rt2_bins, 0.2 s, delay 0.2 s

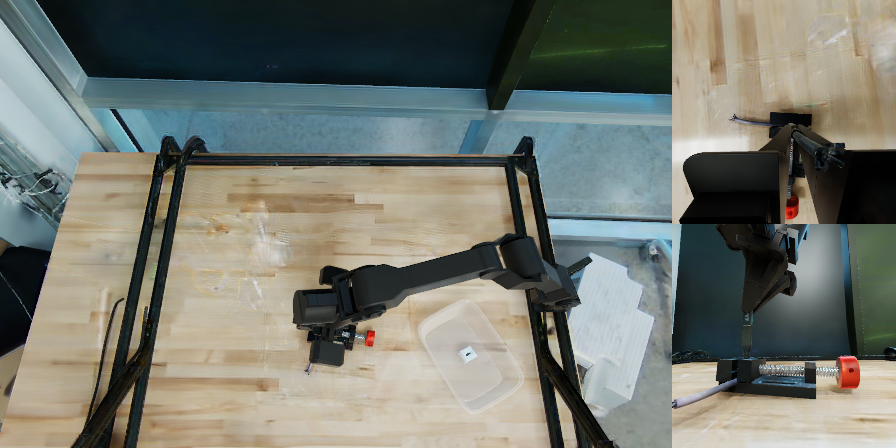R 510 82 103, 39 -3 -92, -9 -100 0, 5. Camera 469 306 1045, 1 -43 -90, -100 -2 0

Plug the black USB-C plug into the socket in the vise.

0 129 129 130 128 127 128 197
